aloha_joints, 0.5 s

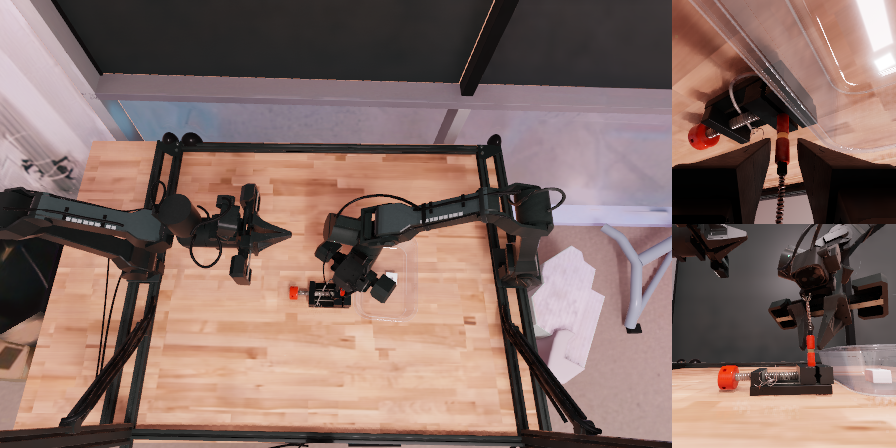R joints -3 110 73 -34 -27 -53, 419 55 65, 32 44 -84, -82 58 -1, 21. Camera 470 312 1025, -3 -40 -92, -100 -1 4
[-0.054, 1.924, 1.279, -0.590, -0.475, -0.928, 0.27]

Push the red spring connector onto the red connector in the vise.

[-0.131, 1.812, 1.339, -0.801, -0.497, -1.010, 0.40]
